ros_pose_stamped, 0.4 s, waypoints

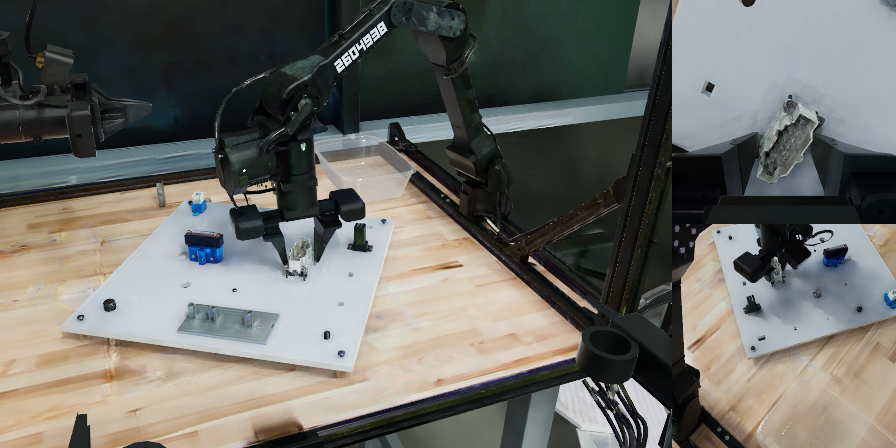R 356 84 47, -4 -1 -100, 100 -4 -4, 43. Camera 577 846 522, -30 -83 -47, -94 34 0
pose: {position: {x: 0.3556, y: 0.0837, z: 0.0475}, orientation: {x: -0.720, y: -0.694, z: 0.016, w: 0.010}}
gripper: {position: 0.0428}

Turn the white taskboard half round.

pose: {position: {x: 0.3462, y: 0.0488, z: 0.0519}, orientation: {x: -0.543, y: -0.840, z: 0.011, w: 0.007}}
gripper: {position: 0.0000}
